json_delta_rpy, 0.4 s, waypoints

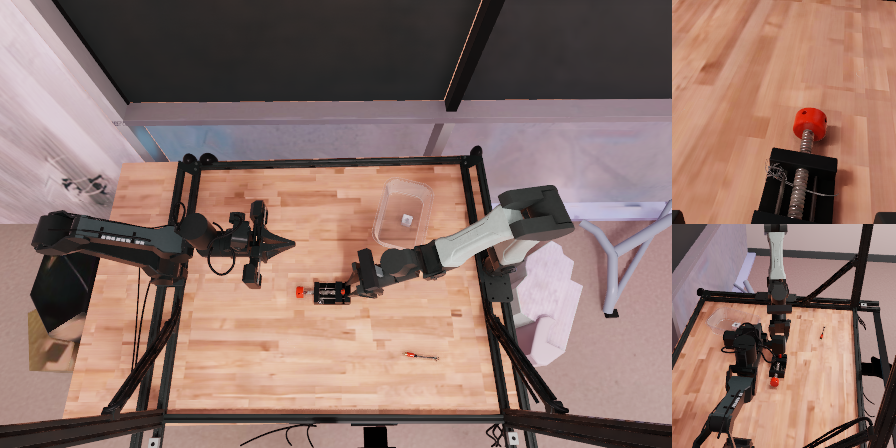R 405 69 59, 87 14 -48, 16 -99 0, 28. Camera 452 314 1067, -1 -39 -92, -100 1 0

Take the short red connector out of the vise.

{"arm": {"position": {"x": 15.1, "y": 2.8, "z": -8.9}, "rotation": {"roll": 0.4, "pitch": -0.2, "yaw": 0.4}, "grip": 0.41}}
